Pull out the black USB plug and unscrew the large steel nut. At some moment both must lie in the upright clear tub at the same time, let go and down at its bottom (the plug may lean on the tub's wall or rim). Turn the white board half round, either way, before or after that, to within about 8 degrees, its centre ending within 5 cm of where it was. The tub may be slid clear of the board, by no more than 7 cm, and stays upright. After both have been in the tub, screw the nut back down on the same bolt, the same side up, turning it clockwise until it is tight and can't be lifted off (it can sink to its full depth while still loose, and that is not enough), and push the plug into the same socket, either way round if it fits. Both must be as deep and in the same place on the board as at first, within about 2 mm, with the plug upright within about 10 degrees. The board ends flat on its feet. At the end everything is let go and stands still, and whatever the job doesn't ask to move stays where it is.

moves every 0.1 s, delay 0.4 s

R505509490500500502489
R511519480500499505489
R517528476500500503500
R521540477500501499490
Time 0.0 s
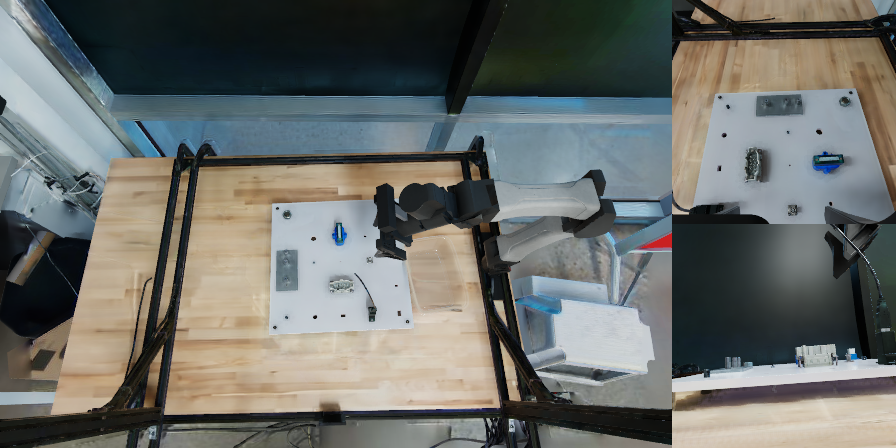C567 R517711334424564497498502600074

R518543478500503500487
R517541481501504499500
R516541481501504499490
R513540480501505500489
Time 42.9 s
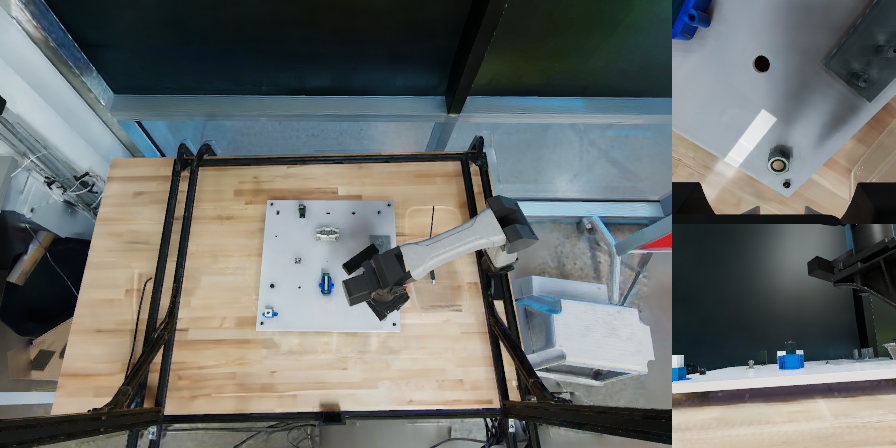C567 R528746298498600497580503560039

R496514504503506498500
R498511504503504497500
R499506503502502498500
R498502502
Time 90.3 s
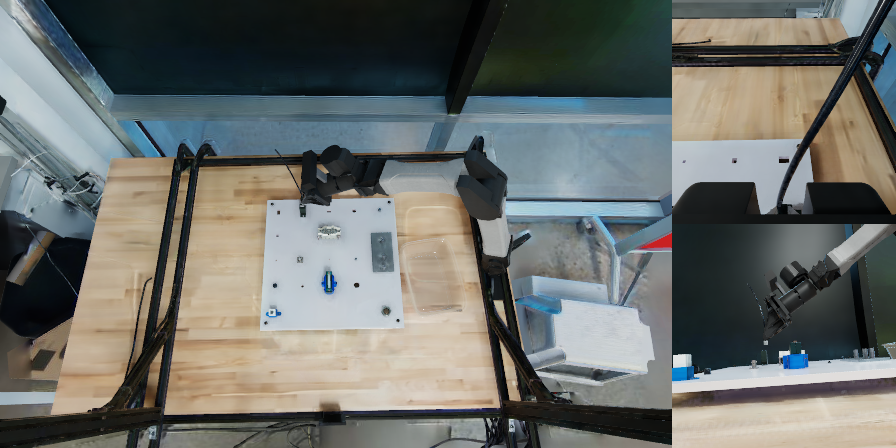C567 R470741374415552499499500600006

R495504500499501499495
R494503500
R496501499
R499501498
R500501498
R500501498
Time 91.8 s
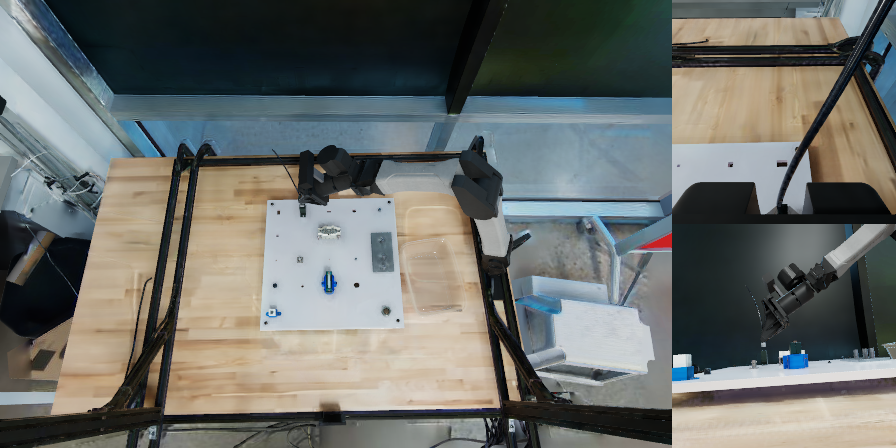C567 R468742375415552499499500600006

R504507499
R504509498
R505511498
R506513498
R506516498
R507518497
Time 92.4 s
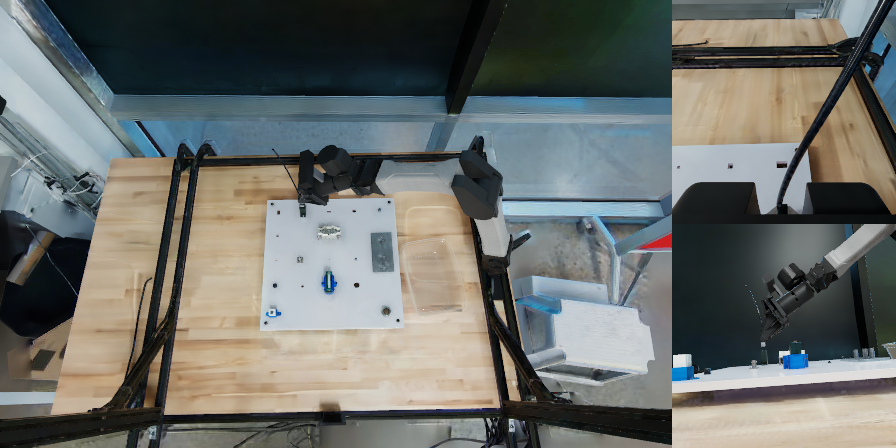C567 R467742375414552499499501600006

R507518497
R508517497499500497495
R507516498
R507515498
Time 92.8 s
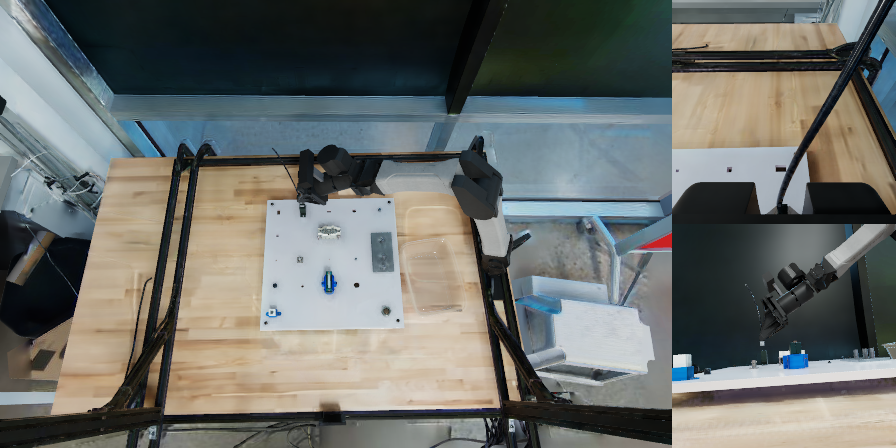C567 R467741376414550500499500600006

R507514497499500497495
R507512498
R504506499
R503504499
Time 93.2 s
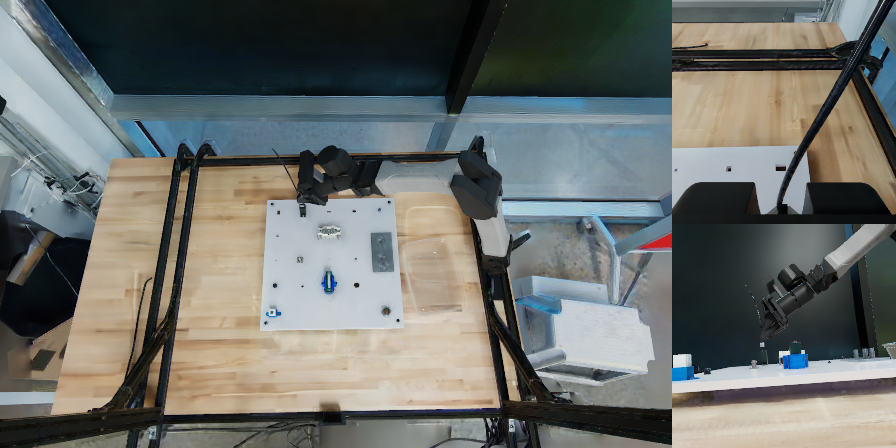C567 R467743376414550499499500600006

R503504499
R503504499
R503504499
R503503500
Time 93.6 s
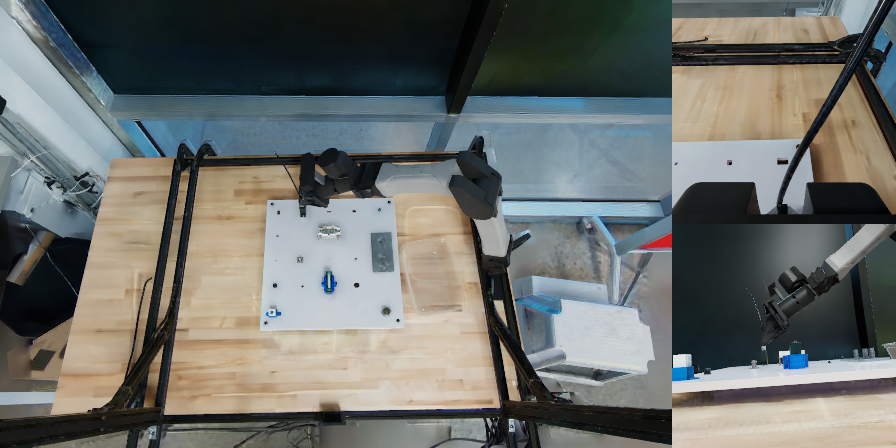C567 R468745375414551499499501600006

R503503500
R502502499
R502501499
hold
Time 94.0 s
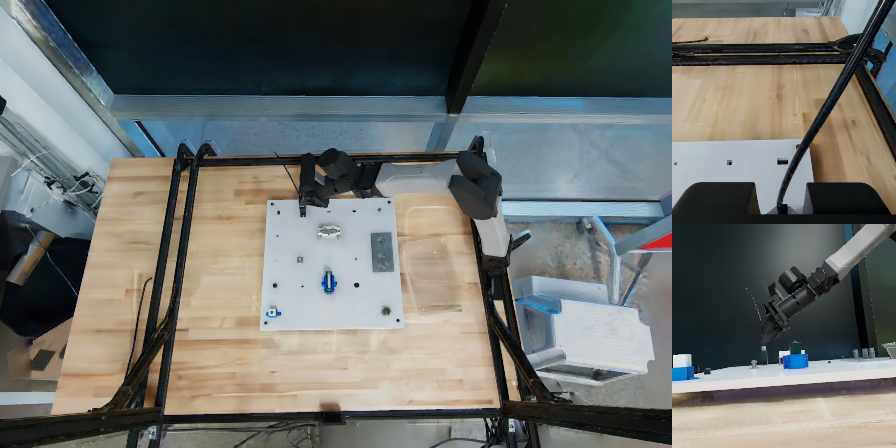C567 R468745375414551499499501600006

hold
hold
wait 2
R505512499499500497495
R509525499498501493495
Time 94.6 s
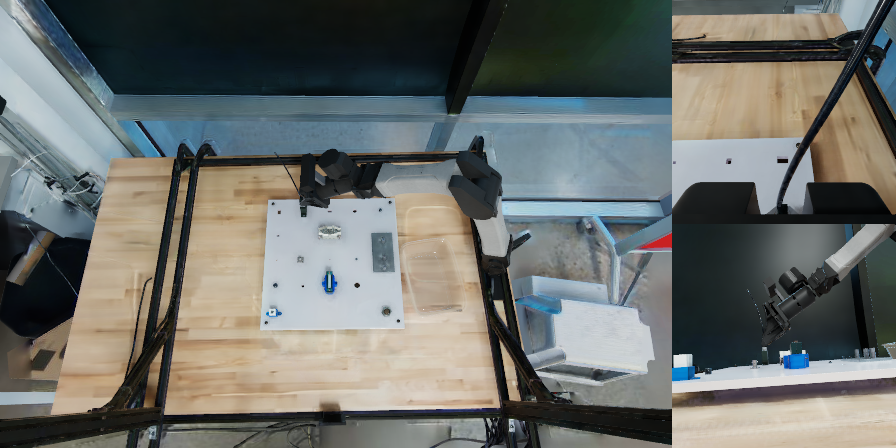C567 R468746375415552500500500600006

R514537498497501490495
R517547496496501487495
R522557495495501485495
R526566493494501482495
R526565493494501482495
R524563494495501483495
R524563494495501483495
R524562494495502483495
R524562494494502483495
R524562494494502483495
R524562494495501483495
R524562494495501483495
R523562494495501483495
R523562494494502483495
R523562494494502483495
R524563494494501483495
R524563494495501483495
R524563494495501483495
R523562494495502483495
R523562494494502483495
R524562494494502483495
R524563495495502483495
R523562494495501483495
R523562494495501483495
R523562494495501483495
R524563494494502483495
R524563494494502483495
R524563494494501483495
R523562494495501483495
R523562494495501483495
R523563494494501483495
R524563494494502483495
R524564494494502483495
R524563494494501483495
R523563494495501483495
R523562494495501484495
R524563494494501483495
R523563494494502483495
R523562494495502484495
R523563494495501483495
R523563494495501483495
R523562494495501484495
R518551496496501487495
R511538497497501491495
R507526498498501494495
R503515499499500497495
R500507501500500500495
R497498501500500502495
hold
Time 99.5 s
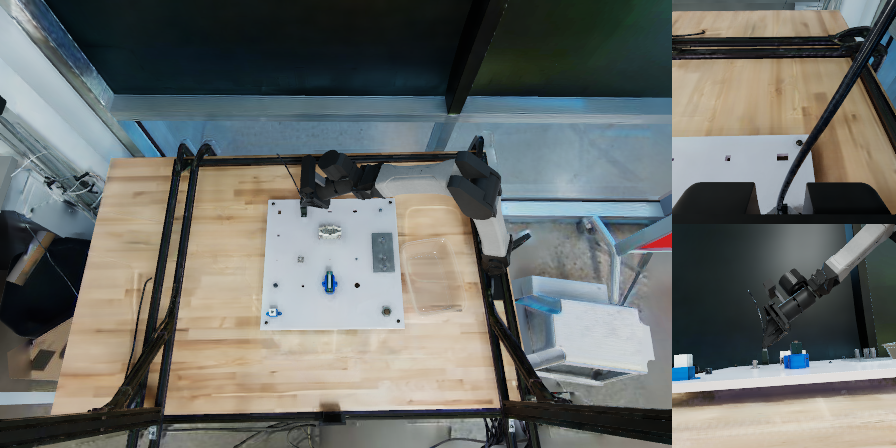C567 R469747375415553500500500600006

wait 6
R500497501500500501514
R500493501500500500507
R500493501500500500524
R496488502501500503513
R496487502501500503508
R495486502502500504500
R494486502502500504500
R494486503502500504500
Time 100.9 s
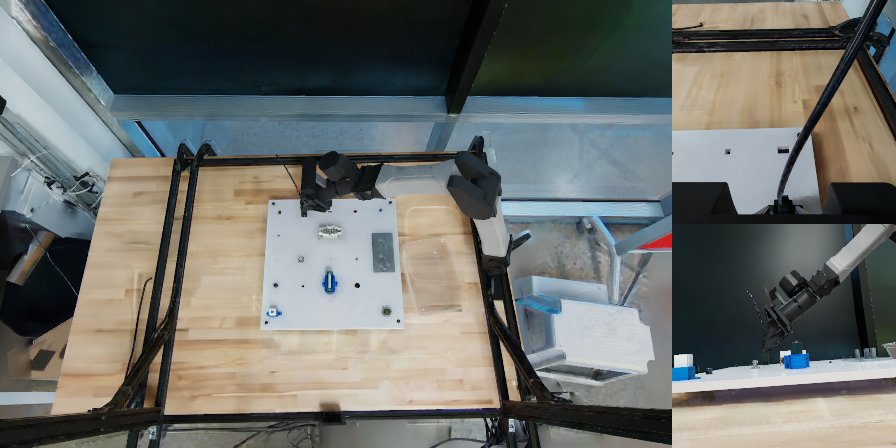C567 R470749375417555500500501600028

R494486503502500504500
R495486502502500504505
R495487502501500503505
R496488502
R496489502
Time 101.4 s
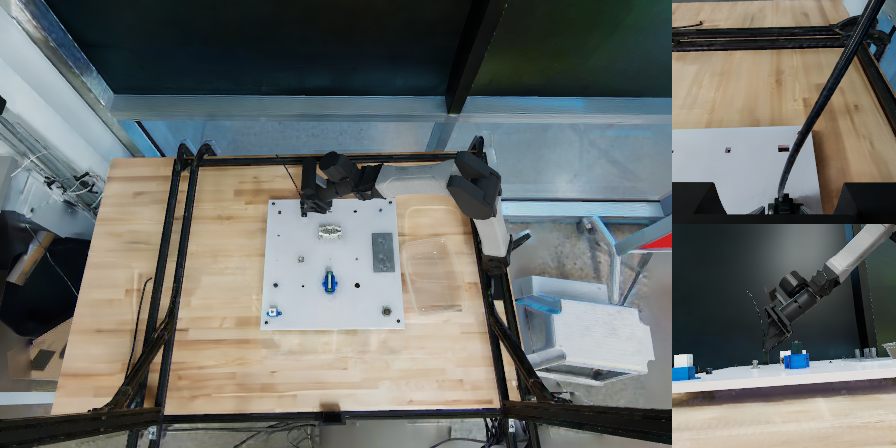C567 R470749375417555500500501600030

R497489502
R498491501
R508489500501500501507
R517486500501500501507
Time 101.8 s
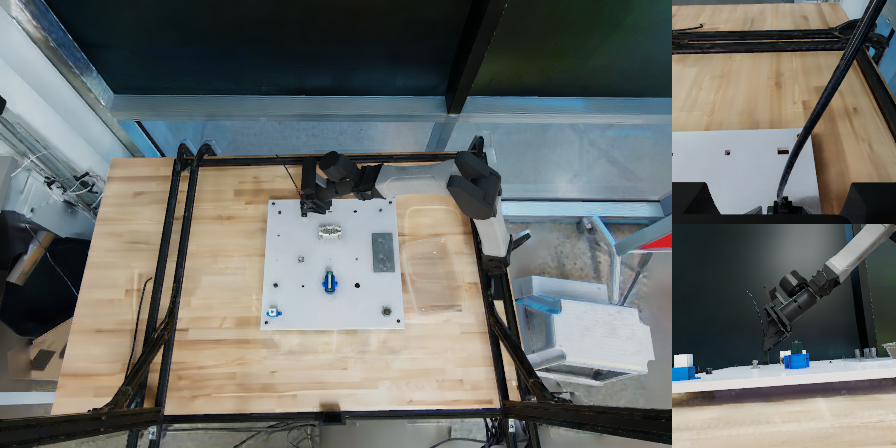C567 R470749375416554500500501600035

R527482500501500501517
R533487499500500499513
R530498498499499497505
R535499496499498496517
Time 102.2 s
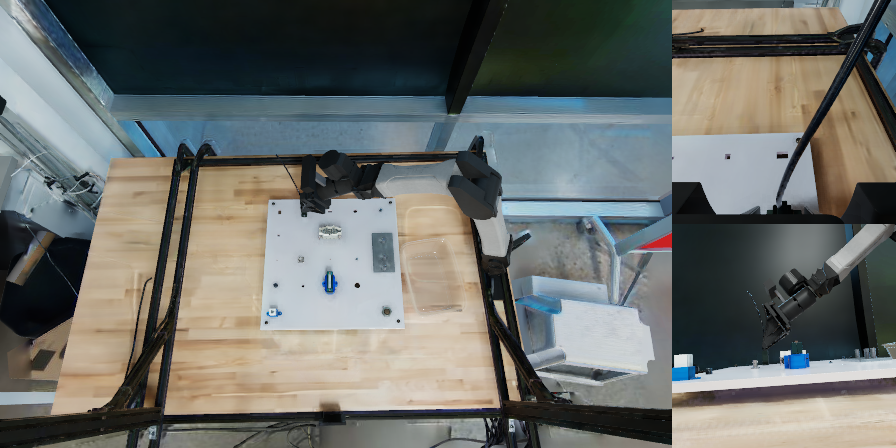C567 R469746375415553500500500600041

R542496494499497496519
R534498495499498497508
R518500497
R509511496499497498500
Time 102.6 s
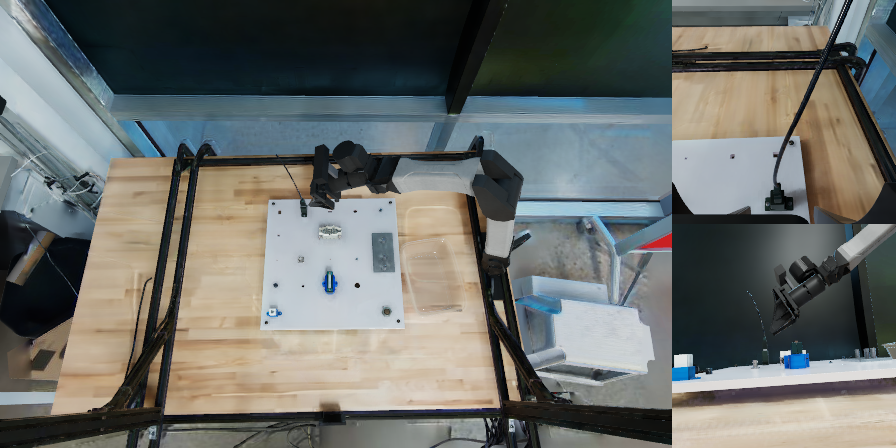C567 R477736376413550502502499600061

R508519495498497496500
R508520496499498495500
R508520496499498496500
R507516498499499496500
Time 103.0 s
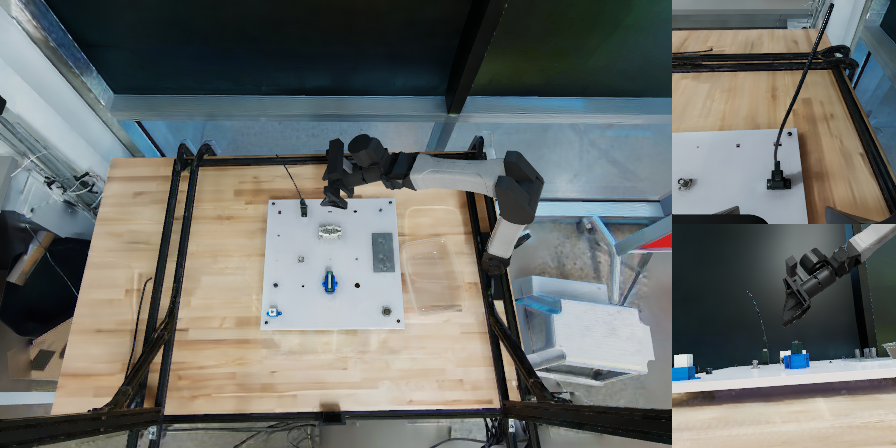C567 R484731376413549502502499600075

R504510499
R500504500
R500503500
R500503500
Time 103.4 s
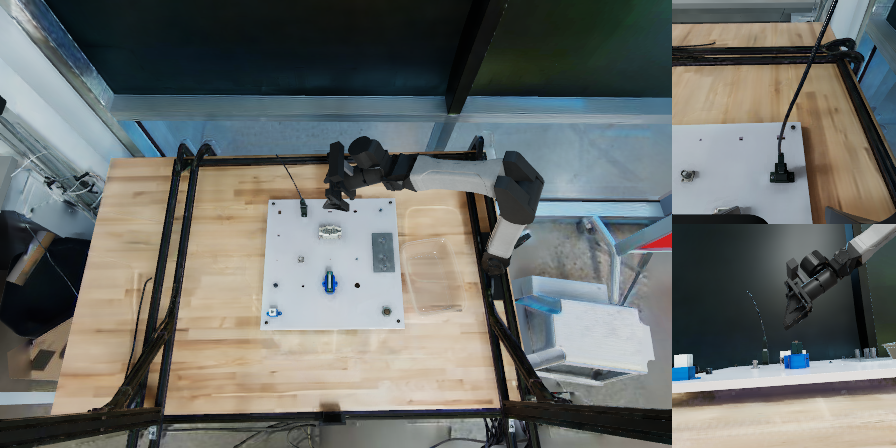C567 R486734375414552501501500600075

R500503500
R500503500
R500503500
R500503500
R500503500
R500502500
R500502500
R500502500
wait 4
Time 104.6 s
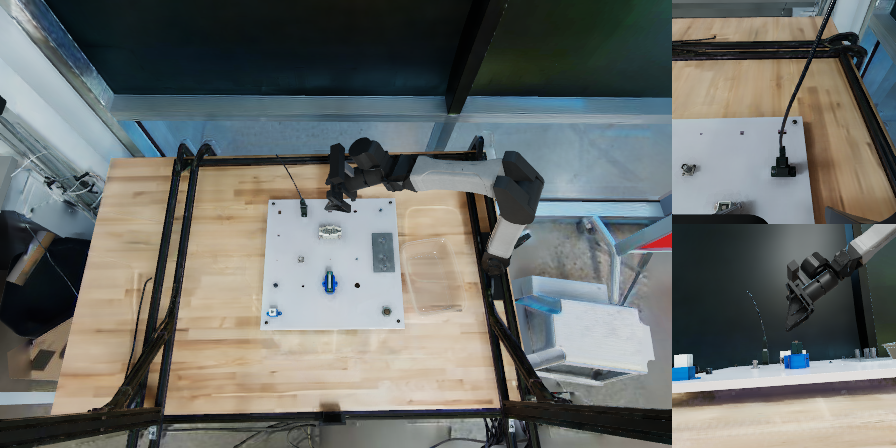C567 R486735375415553500500500600075

hold
hold
hold
hold
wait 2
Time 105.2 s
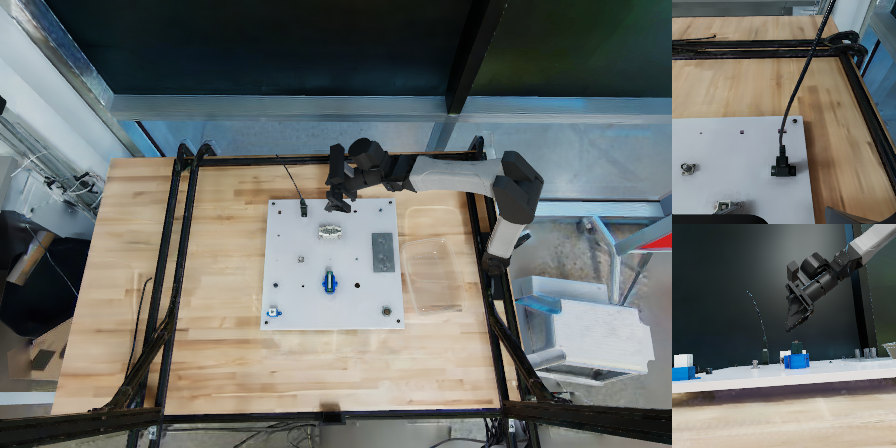C567 R486735375415553500500500600075

hold
hold
hold
hold
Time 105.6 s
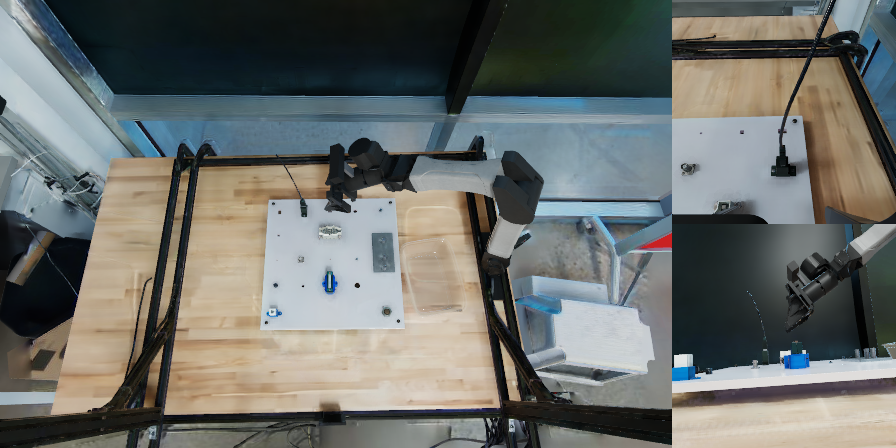C567 R486735375415553500500500600075

hold
hold
hold
hold
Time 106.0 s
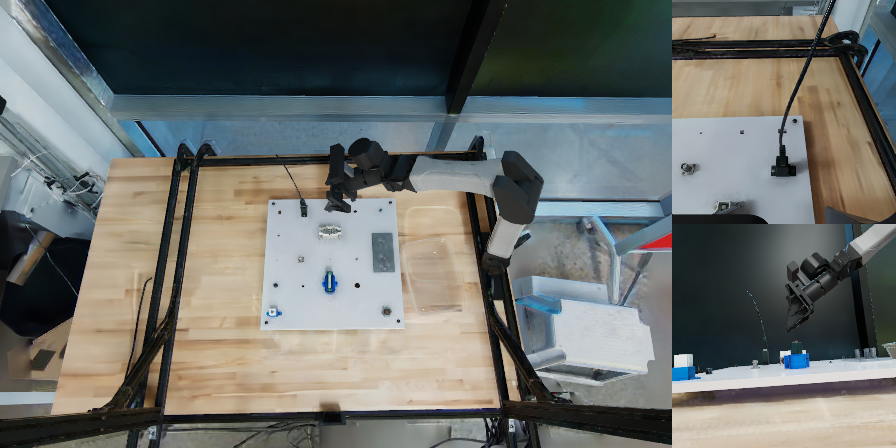C567 R486735375415553500500500600075

done
